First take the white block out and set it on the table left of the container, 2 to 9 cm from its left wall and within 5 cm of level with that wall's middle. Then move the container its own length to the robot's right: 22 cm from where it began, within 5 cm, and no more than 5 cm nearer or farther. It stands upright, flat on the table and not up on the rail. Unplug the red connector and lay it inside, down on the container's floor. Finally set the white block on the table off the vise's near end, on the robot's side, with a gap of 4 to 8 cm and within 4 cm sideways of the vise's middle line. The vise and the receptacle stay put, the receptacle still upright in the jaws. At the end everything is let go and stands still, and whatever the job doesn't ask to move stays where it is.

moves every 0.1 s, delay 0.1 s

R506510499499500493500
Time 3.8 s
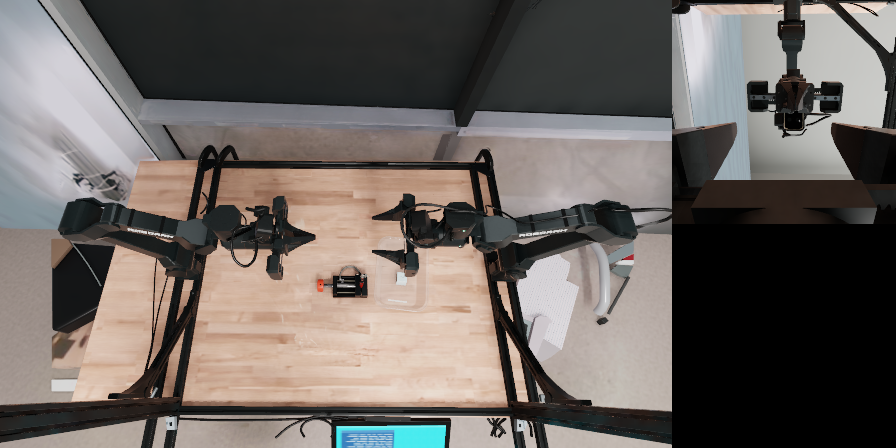C566 R521694330401510504496500400080

R511520498499501486500
R514526497499501483495
R514526497499501483495
R515525498498501483494
R515525497498501482500
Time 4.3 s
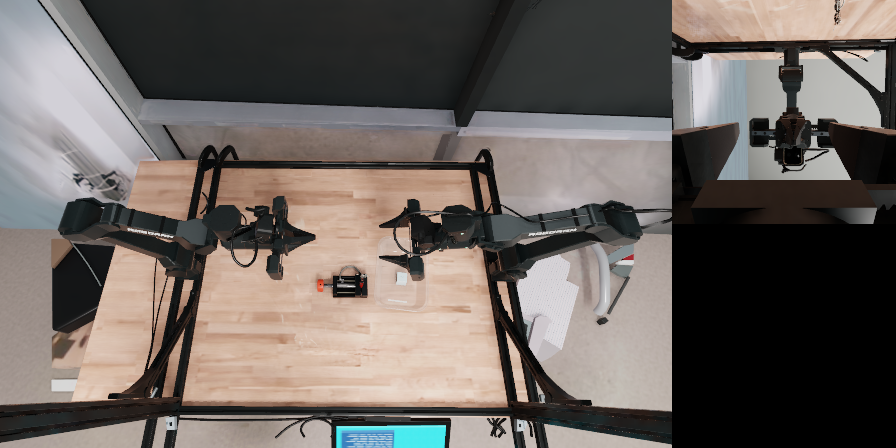C566 R527704329406533504495499400075

R515526498498501482495
R515525497499501483500
R515525497499501483495
R515526497498501482500
R516526498498501482500
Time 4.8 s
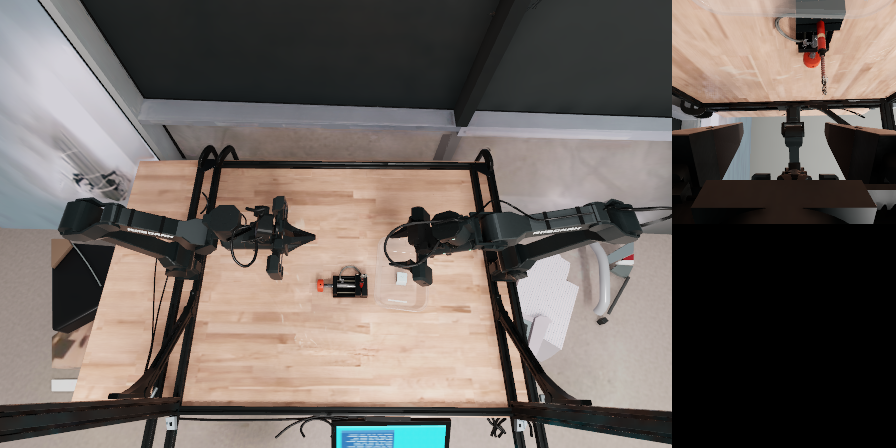C566 R535716328420560505493499400068

R516526498498501482500
R515526497499501482495
R516526497499501482495
R516525497498501483494
R516525498498501483500
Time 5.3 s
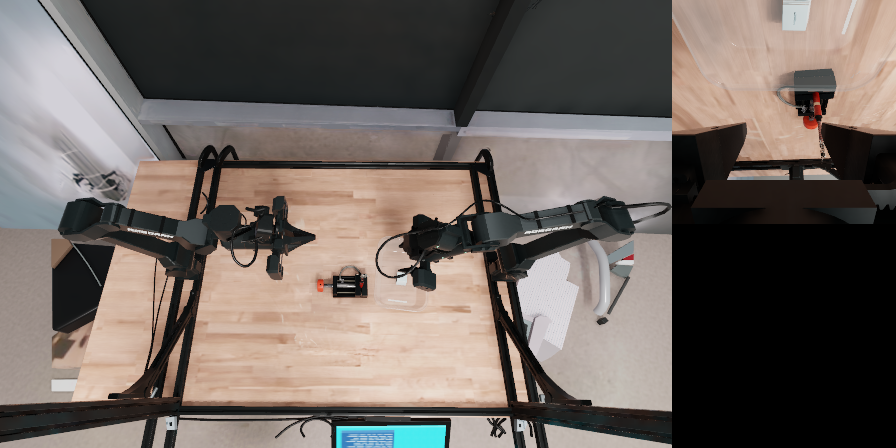C566 R543728327442581505490499400062

R510516498499501489500
R508513498499500490500
R509514498499500490500
R510516498499501489500
R506510499499501493500
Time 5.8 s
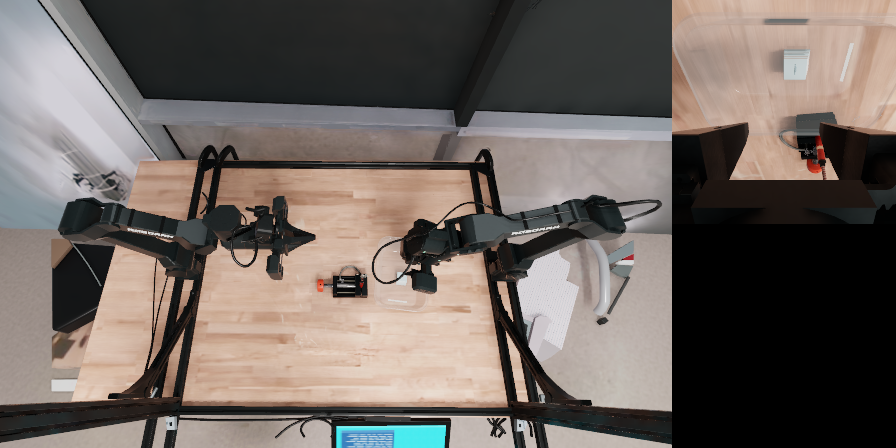C566 R548735326458591504489500401060

R505507499499500495494
R505508499499500495494
R505508499500500495500
R504507499500500495500
R504506499500500495500
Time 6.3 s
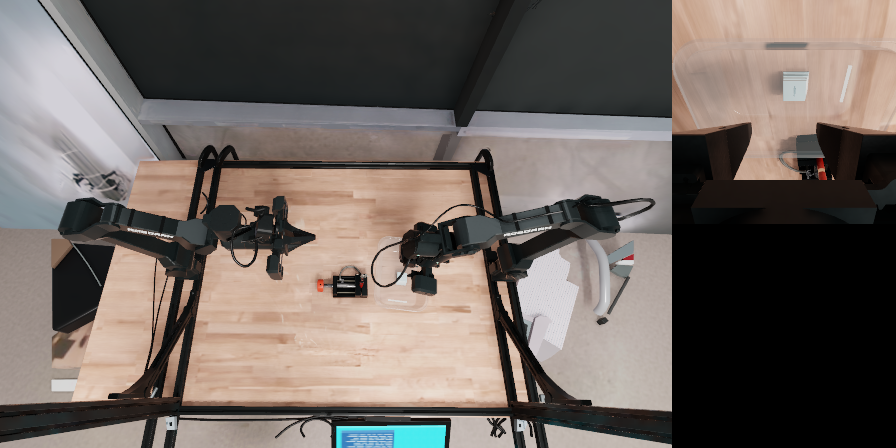C566 R551740326467594504488500401054

R504506499499500496500
R504506499499501496500
R504506499500501496500
R502503499
hold
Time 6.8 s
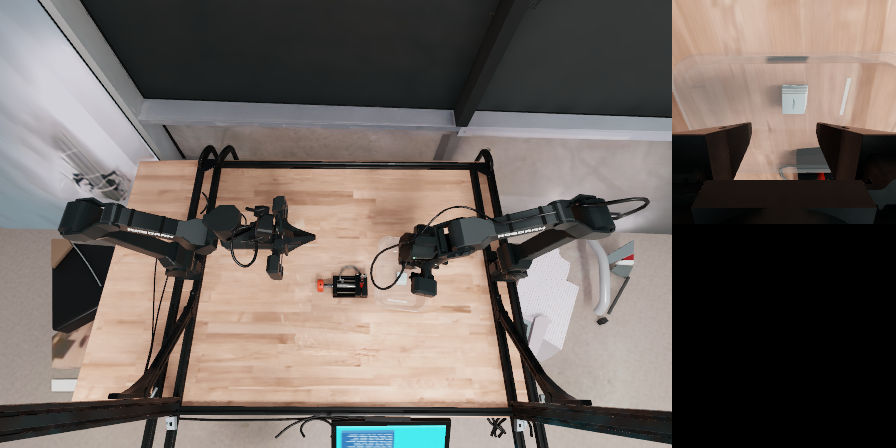C566 R553742325474597503488500401054

hold
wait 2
R495509497
R488517494
R487523494
R488524495
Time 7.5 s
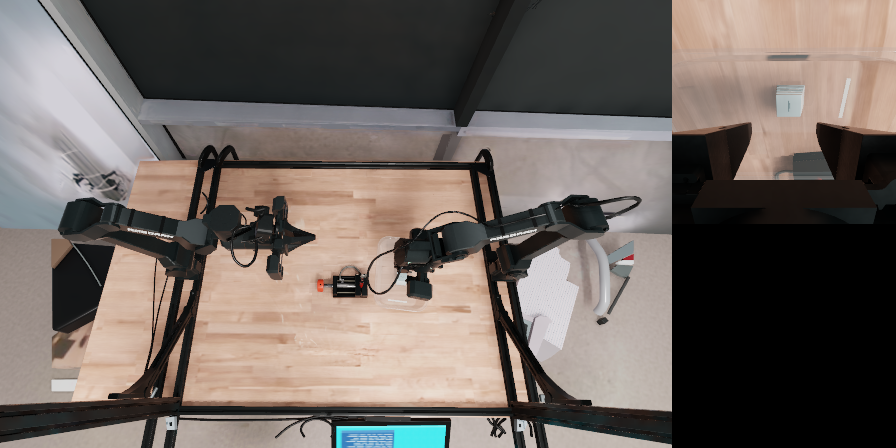C566 R550747324475597503488500401054

R494526498
R497526500
R500522500499500500493
R500517500499500500493
R500508500500500500460
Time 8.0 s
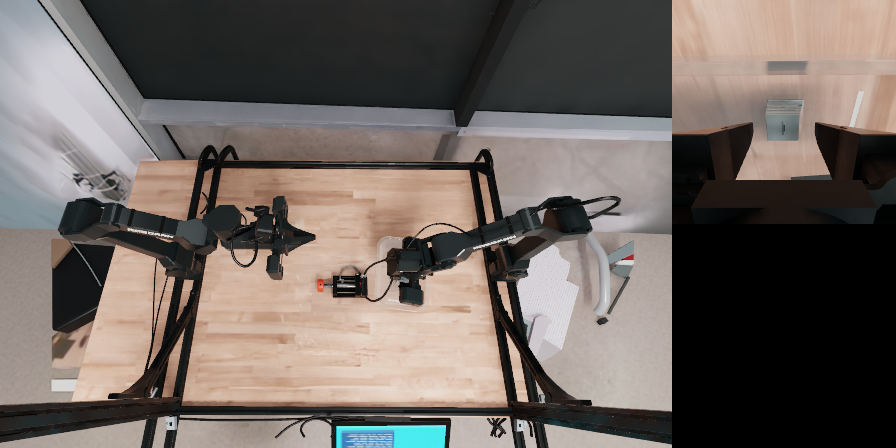C566 R548758323475597503487500401050

R500503500500500500460
R501501500500500500464
R500500500500500500471
R500500500500500500471
R500500500500499500471
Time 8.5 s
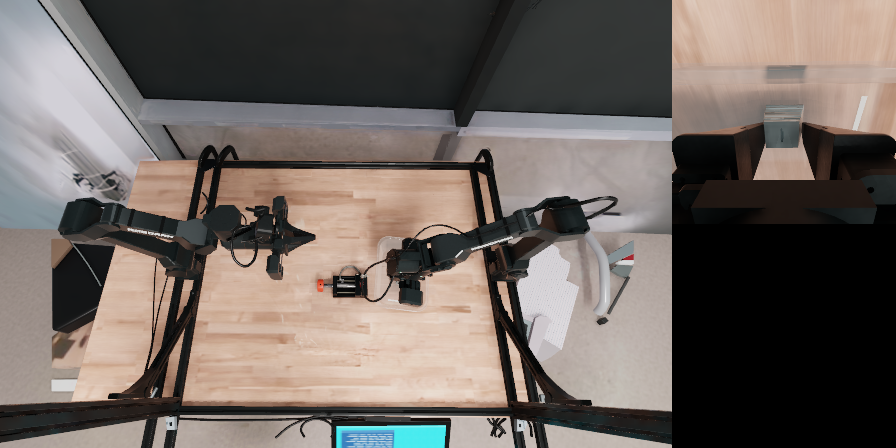C566 R548760323474597503488500401029

R500489496
R500477493
R498468482
R498466472
R497466468
R498468471
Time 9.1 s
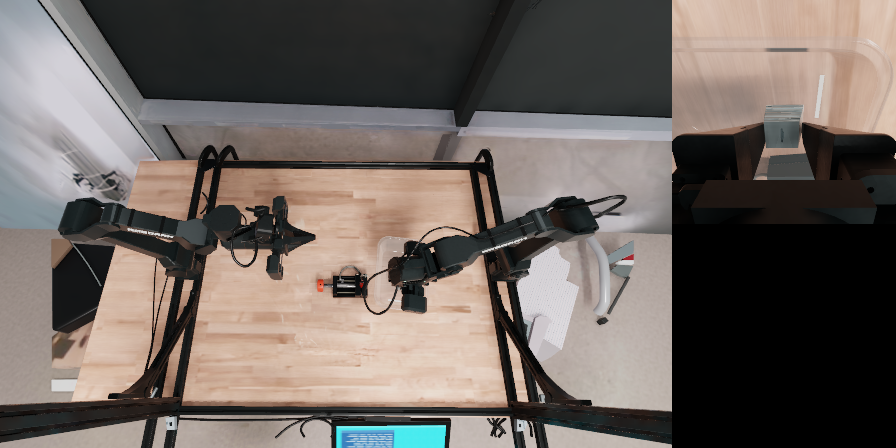C566 R547747314475597503489500401029

R499481484
R499493495
hold
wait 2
R498500489499506500490
R497500478499512500490
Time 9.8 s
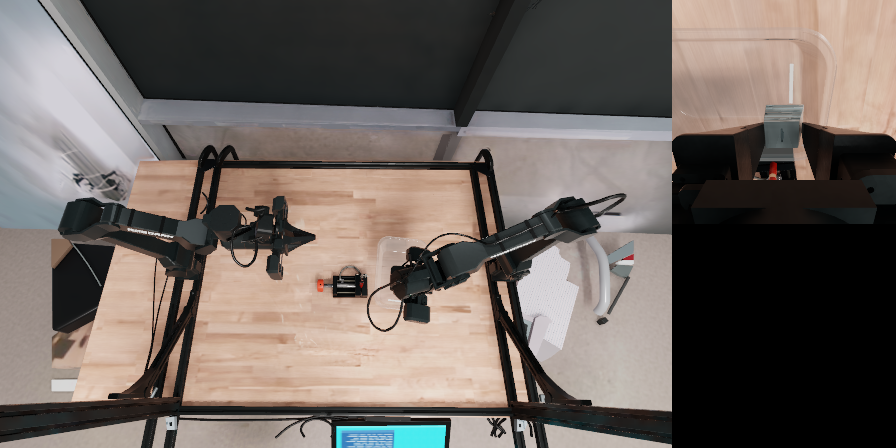C566 R546741308474597503487500401029

R497500471499515500490
R498501471499516500490
R498502472499516499490
R498502472499515499490
R497505472499514500490
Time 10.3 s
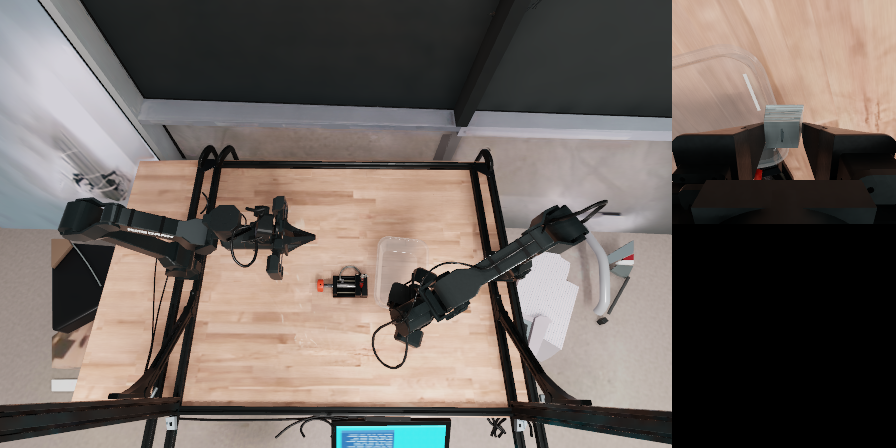C566 R545741296476597508465499406029

R497509473500514500490
R497516477500512499490
R497520481499511500490
R498523488499507500490
R499521493500504500490
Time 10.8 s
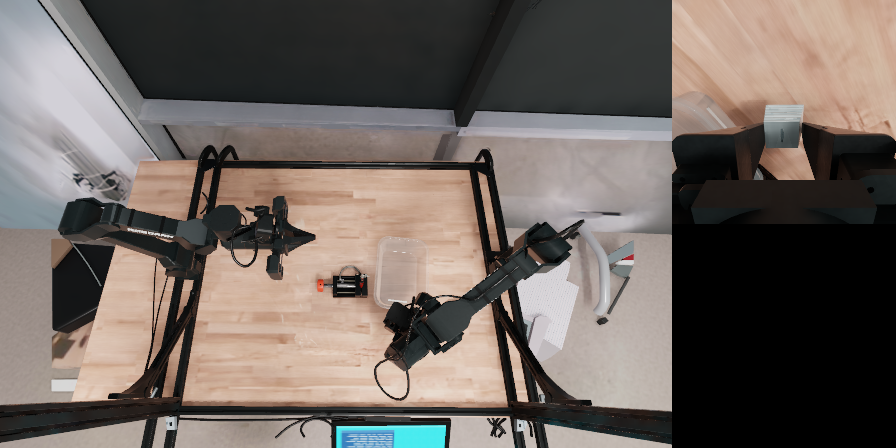C566 R544748283479597514444499417029

R500519496
R500510498
R500508500
R500509500
R501510500
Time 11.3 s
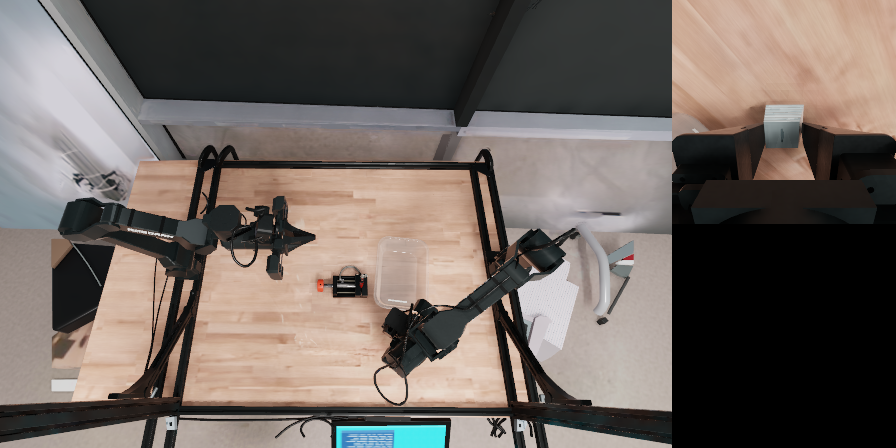C566 R543755282479597514442499419029

R500508500
R500507500
R500507500
R500506500
R500505501
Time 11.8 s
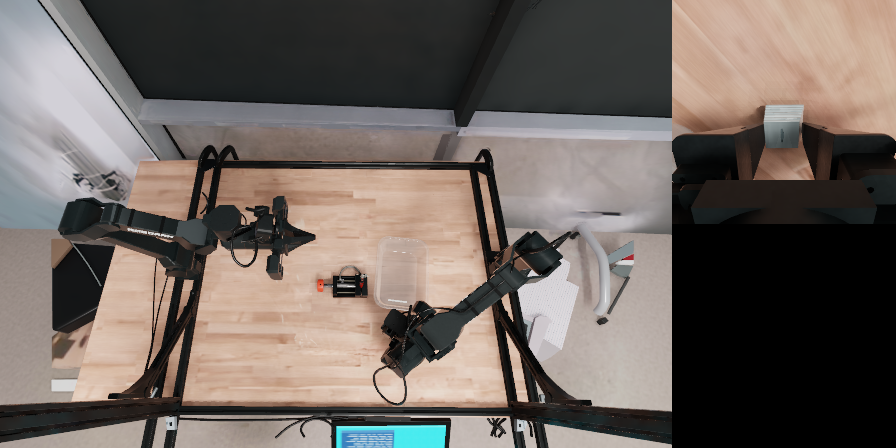C566 R543759282479597514442499419029

R500503500500500500520
R501502500500500500520
R501501501500501500517
hold
hold
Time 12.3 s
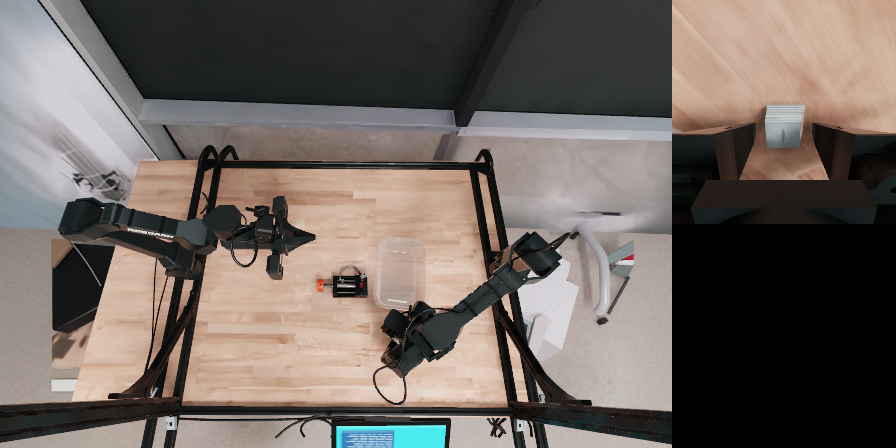C566 R544760282479597514442499419047

hold
R500488501
R500474501501499500500
R501468504504494500500
R504471509507489500500
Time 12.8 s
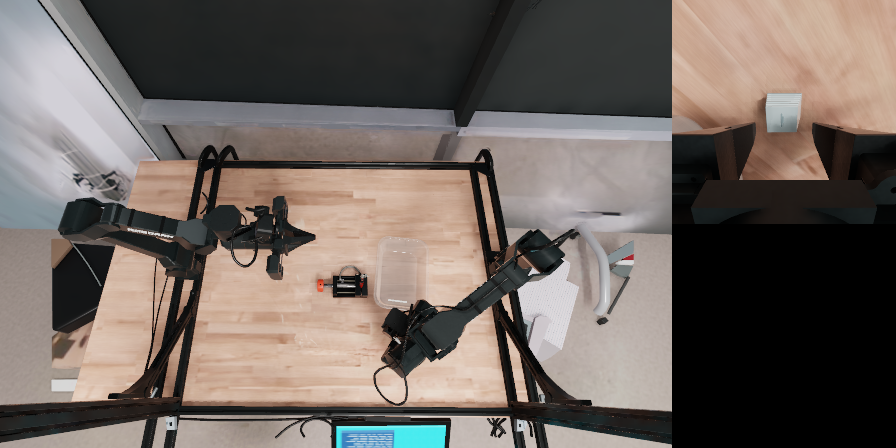C566 R544754282479597515442500418047

R505480512509486500500
R505487514511485500500
R505491515511485499496
R505492514511484499500
R503495508506491500500
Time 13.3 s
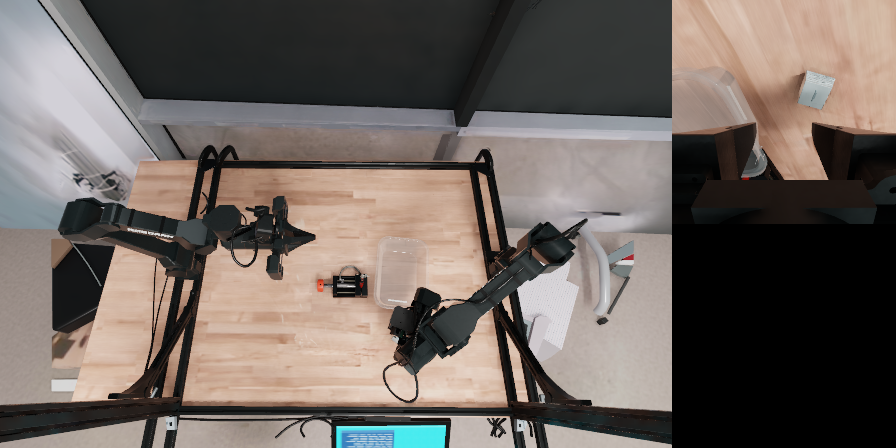C566 R546745289475594525465515408045

R502495507506492500500
R503495508506492500500
R503496509507490500500
R501497505504494500500
R501498504503496500500
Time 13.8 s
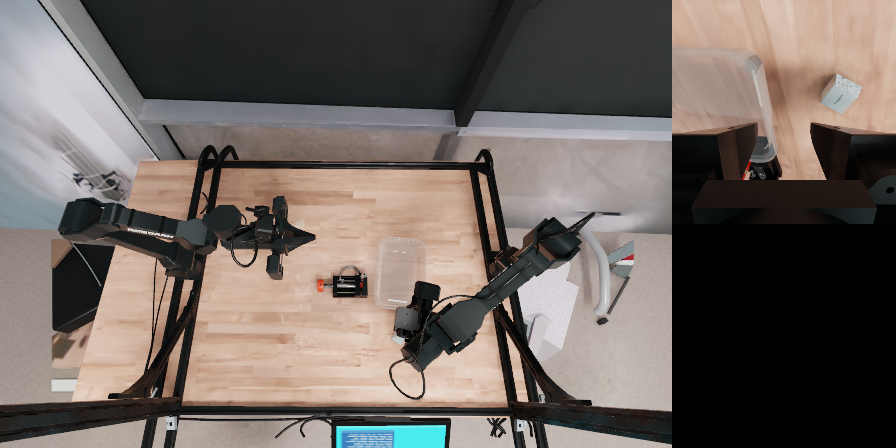C566 R547743293471591531480526405044

R501497504503496500500
R502497505504494500500
R502496505504494500500
R502496506504494500500
R501497503502496500500
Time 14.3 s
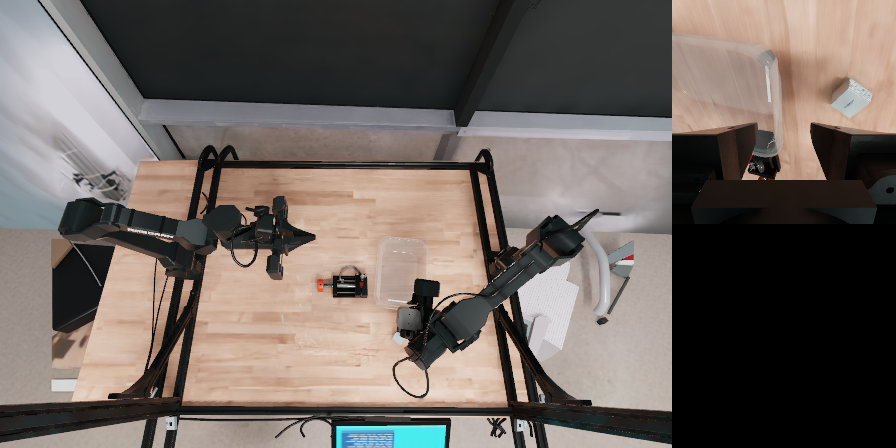C566 R548742295469589533488531406044

hold
hold
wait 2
R497508503500501500494
R493516506500501500494
R491520508500501500491
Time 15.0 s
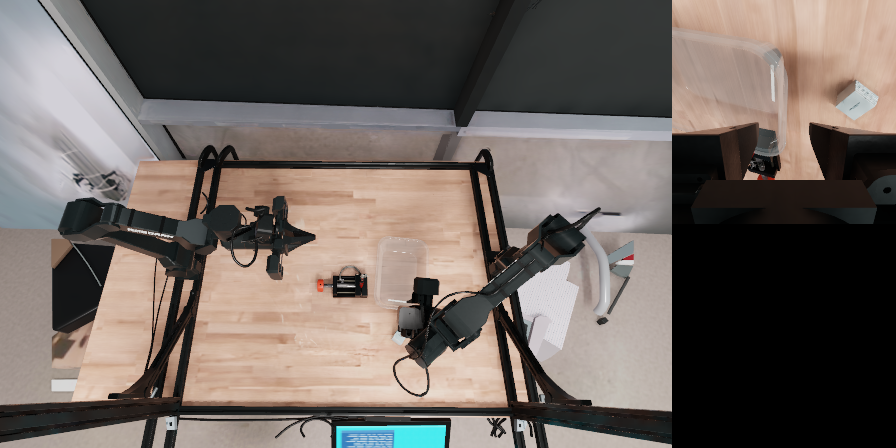C566 R547743296468588534490533406041

R492520508501500500494
R495513505
R496510504500500500492
R496510504500500500493
R497509504500500500495
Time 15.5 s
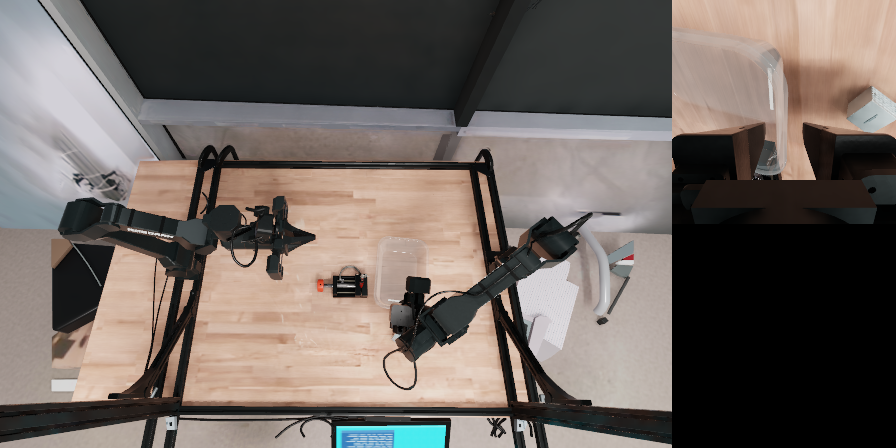C566 R544750299468588534489533406029

R498504502500500500473
R500502501500500500473
R500501500500500500486
R500500500500500500492
R500500500500500500492
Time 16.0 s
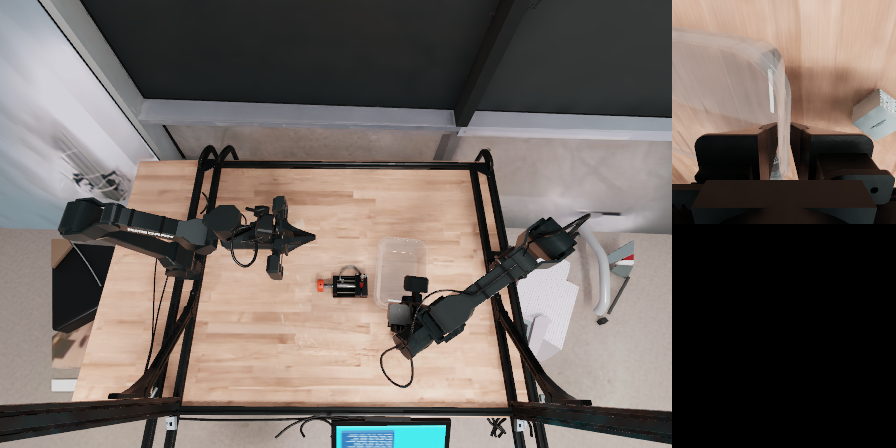C566 R544752300468588534489533406008

R500501500500500499492
R500492501
R500482500
R500486500
R500494500
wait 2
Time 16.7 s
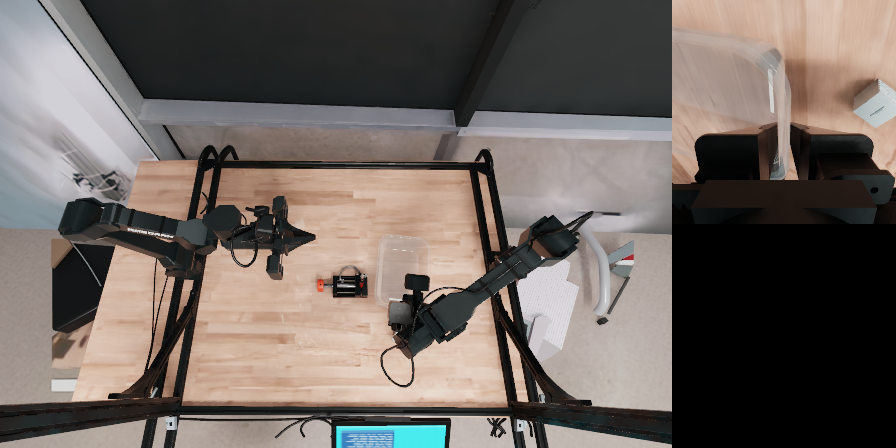C566 R544748300469588534490533406008

hold
R499499512
R500500523
R500500529
R500500529
R500499529501500501492
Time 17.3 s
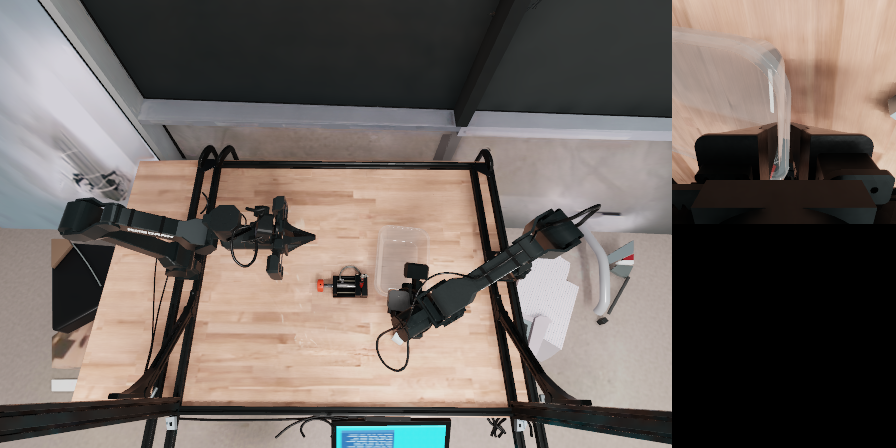C566 R544748309469589534489533406008

R501500530
R500500529
R500500530
R500499529
R500499529
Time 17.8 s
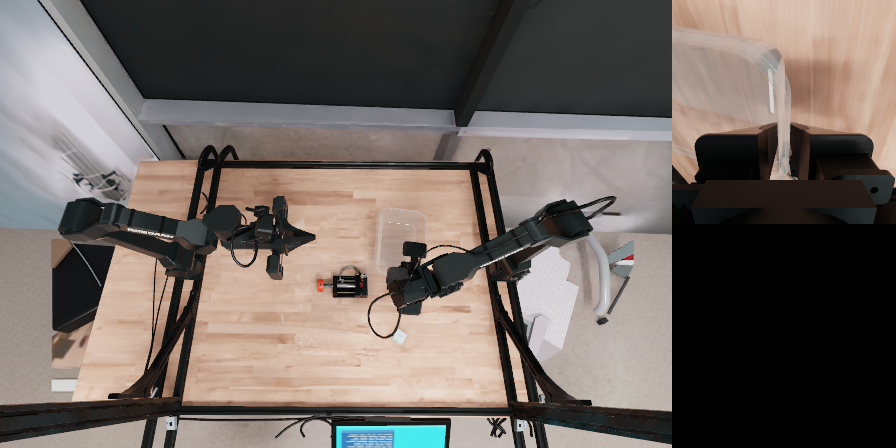C566 R544748323468588535489533406008

R500499529
R501500529
R501500529501500500492
R500499529
R500500529
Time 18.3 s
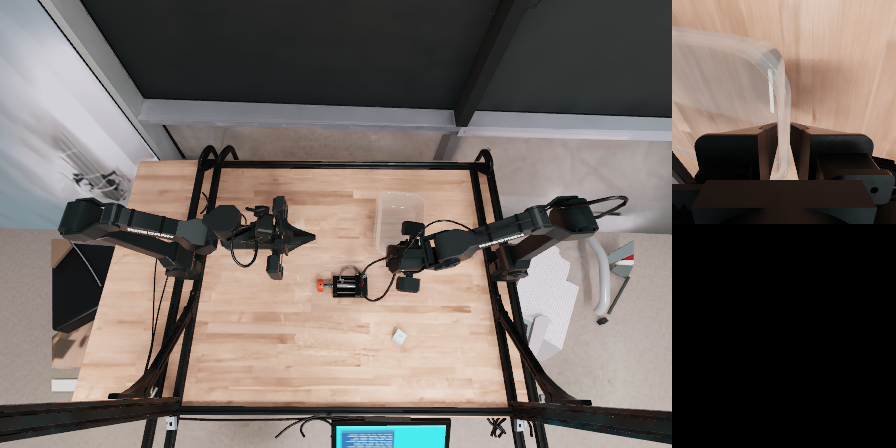C566 R544748338469588535489533406008

R500500529
R500500517
R501500515
R500500515
R500500518
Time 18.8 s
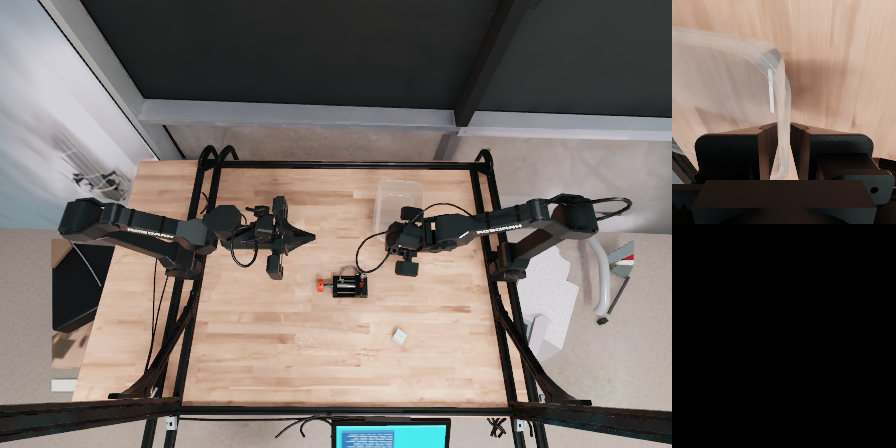C566 R544748348469588535489533406008

R500499511
R499503507
R500507505
R500507505
R500505504
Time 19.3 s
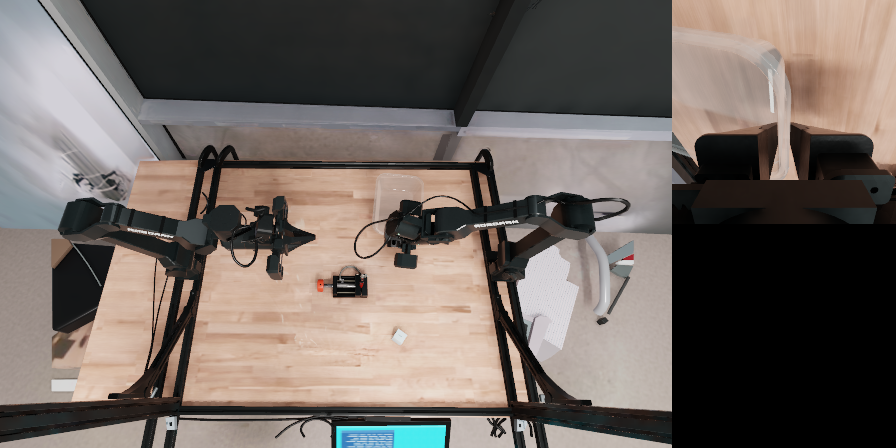C566 R544749353468588534489533406008

R500505503501499500492
R500505503
R500506504
R500504503
R500501501500500500524
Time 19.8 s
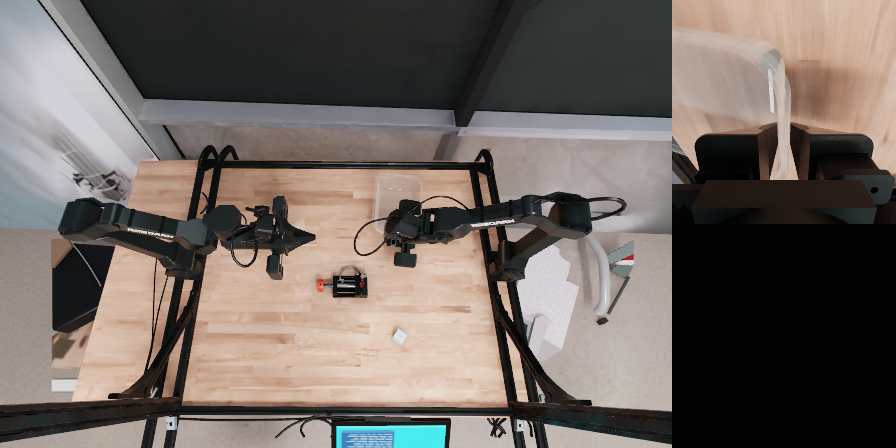C566 R544752355468588535490533406008

R500501500500500500524
R500500500500500500519
hold
hold
hold
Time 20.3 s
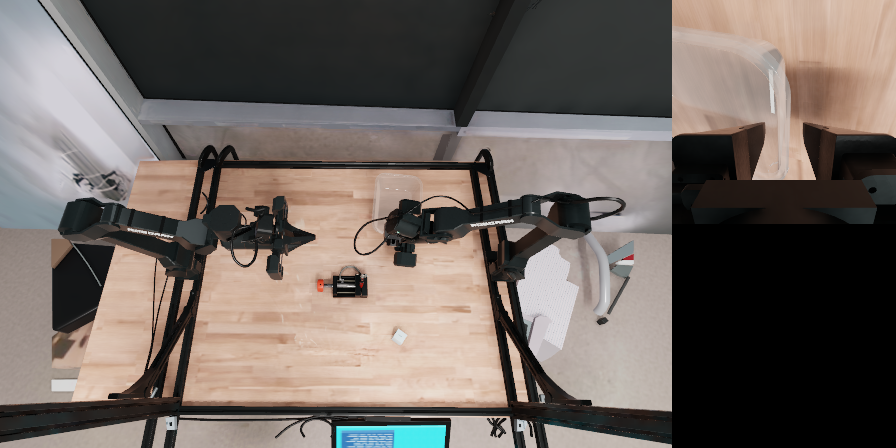C566 R544752355468588535490533406031

hold
R504488494499500501500
R508475488
R505470480497497508500
R501473475494494514500
R495480474493492517500
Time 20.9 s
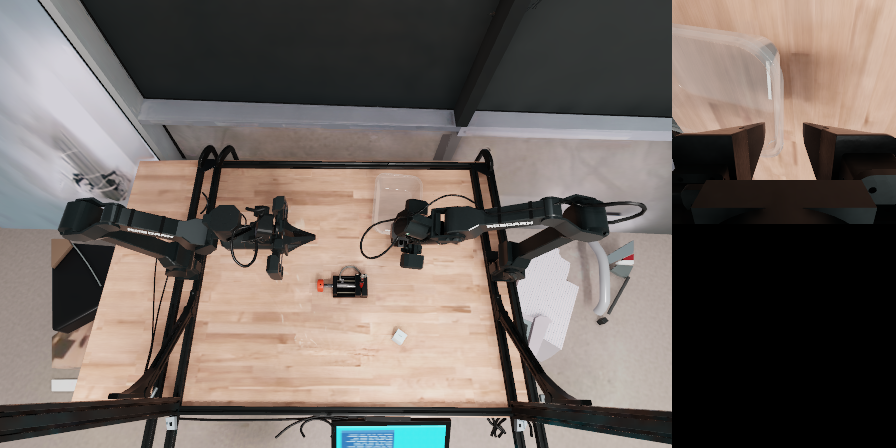C566 R546743350461587532490530405031

R492485475493492517500
R490490475493492517500
R488493474493492517500
R485498474493492517500
R484502474493493516500
